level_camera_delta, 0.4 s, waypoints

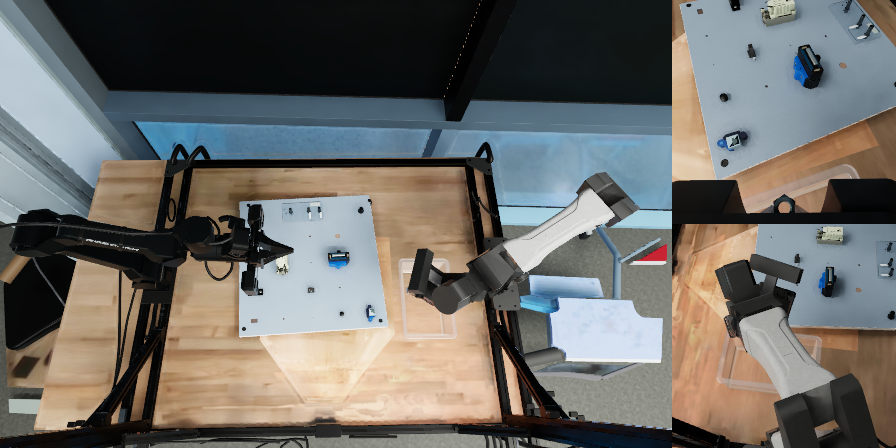R 204 963 238, -65 72 22, 29 -4 96, 16. Camera 1078, 1 92 39, 100 -1 0

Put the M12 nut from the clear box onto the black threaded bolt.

R429497483497449502484
